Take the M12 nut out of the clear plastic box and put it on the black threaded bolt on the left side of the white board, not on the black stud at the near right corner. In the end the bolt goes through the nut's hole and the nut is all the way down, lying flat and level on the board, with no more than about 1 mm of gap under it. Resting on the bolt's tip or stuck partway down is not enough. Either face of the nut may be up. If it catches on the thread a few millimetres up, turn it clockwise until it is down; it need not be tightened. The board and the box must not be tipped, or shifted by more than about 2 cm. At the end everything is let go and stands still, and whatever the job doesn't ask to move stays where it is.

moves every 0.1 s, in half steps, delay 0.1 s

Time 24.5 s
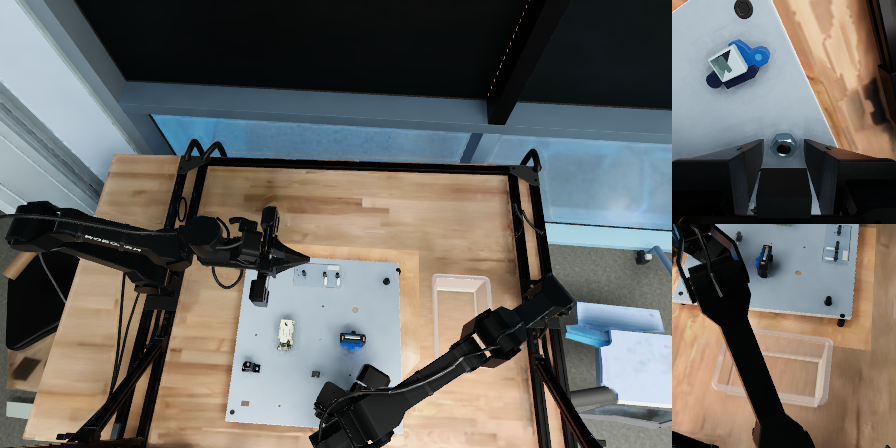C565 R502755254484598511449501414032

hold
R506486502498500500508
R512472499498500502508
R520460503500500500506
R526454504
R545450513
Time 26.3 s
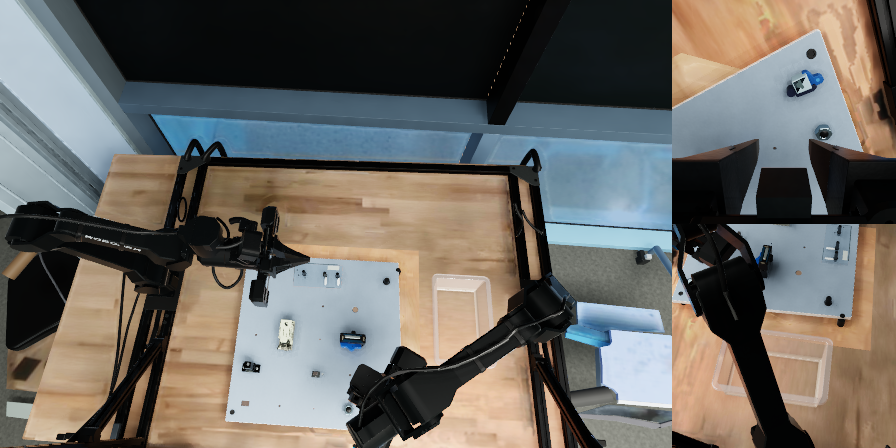C565 R518736260484598510449500414040

hold
hold
hold
hold
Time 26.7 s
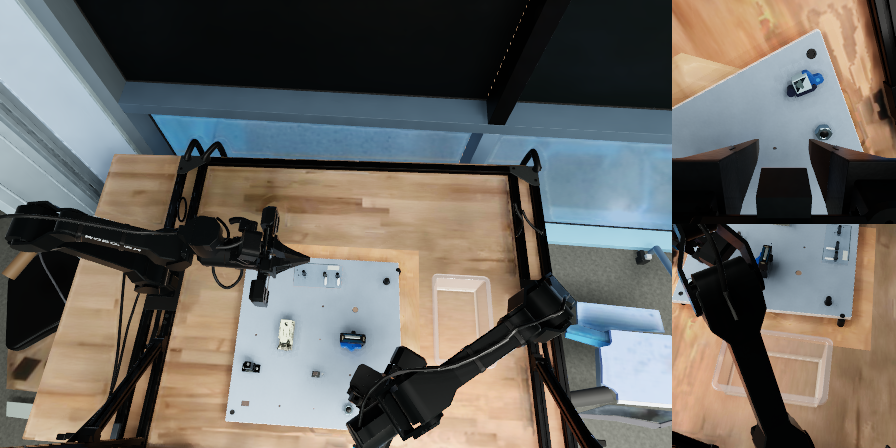C565 R518736260484598510449501414040

hold
hold
hold
hold
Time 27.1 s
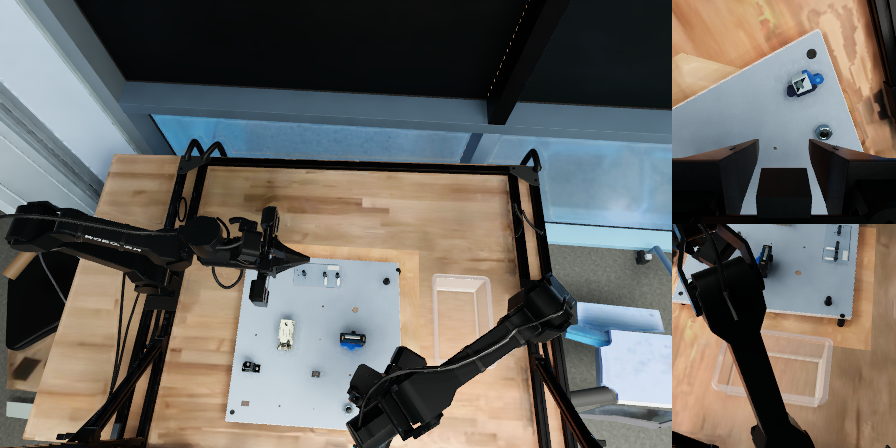C565 R518736260484598510449501414040

done
